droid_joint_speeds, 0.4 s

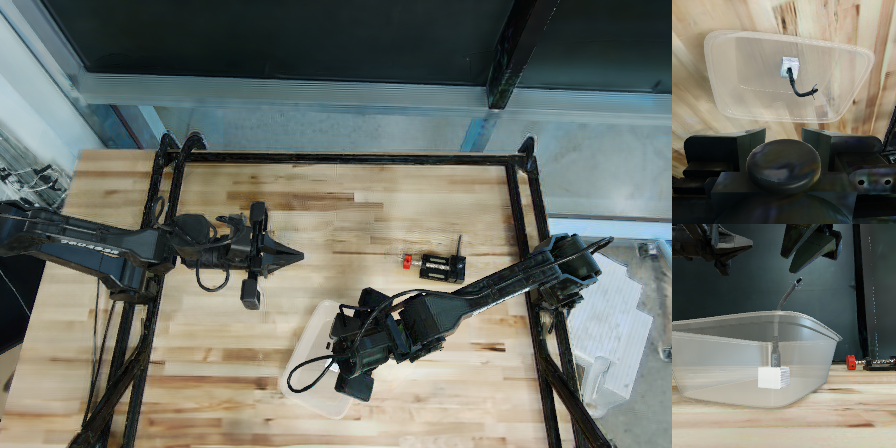R joints 23 112 98 -51 15 35, 452 140 161, 48 -8 -87, 26 96 6, 36. Camera 465 296 1044, 1 -42 -91, -100 -2 0

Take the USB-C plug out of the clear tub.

[-0.06, 0.65, 0.79, -0.61, -0.24, 0.10, 0.55]
